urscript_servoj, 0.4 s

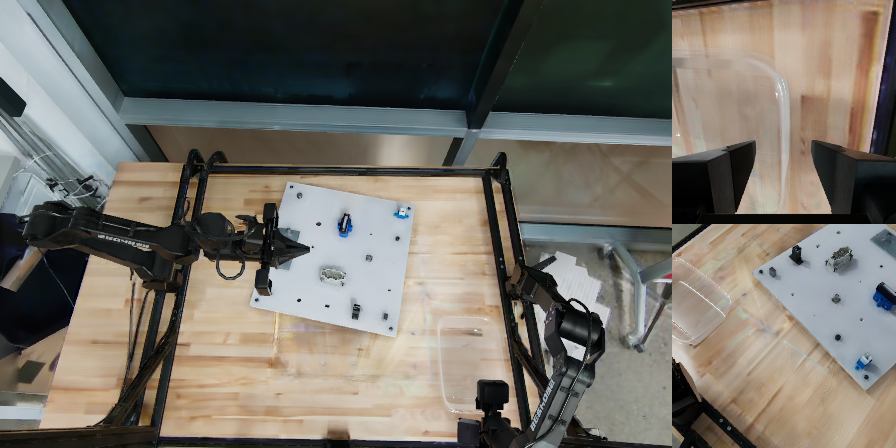R joints 68 125 96 -81 10 70, 149 298 61, 3 -39 -92, 1 92 -39, 43. Camera 473 314 1055, 1 -43 -90, -100 -3 0
servoj([1.1941, 2.1881, 1.6725, -1.4136, 0.1764, 1.2269])
rq_move(117)

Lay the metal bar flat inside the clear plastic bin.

servoj([1.1609, 1.9785, 1.4999, -1.3159, 0.3332, 1.2463])
rq_move(115)
